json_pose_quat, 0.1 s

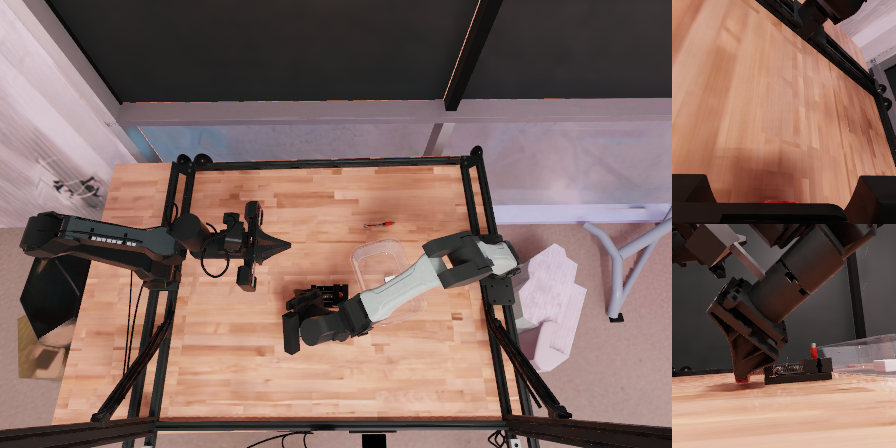R 537 79 34, 76 -41 -51, 1 -77 64, 39. Camera 447 323 1062, -1 -41 -91, -100 1 1
{"arm": {"position": [0.537, 0.079, 0.034], "rotation": [0.306, 0.856, 0.147, 0.390], "gripper": 0.039}}

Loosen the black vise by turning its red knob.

{"arm": {"position": [0.537, 0.076, 0.028], "rotation": [0.311, 0.856, 0.150, 0.384], "gripper": 0.040}}
